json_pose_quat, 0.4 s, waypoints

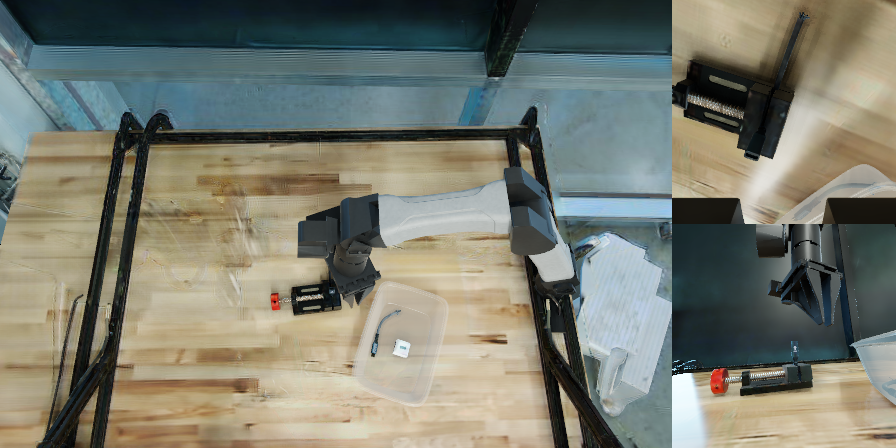R 407 57 101, 8 10 -99, -92 -38 -11, 12. Camera 444 312 1067, 0 -40 -92, -100 1 0
{"arm": {"position": [0.407, 0.057, 0.101], "rotation": [0.062, -0.830, 0.554, -0.005], "gripper": 0.012}}

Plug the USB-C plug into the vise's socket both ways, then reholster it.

{"arm": {"position": [0.392, 0.056, 0.116], "rotation": [0.063, -0.922, 0.374, -0.074]}}
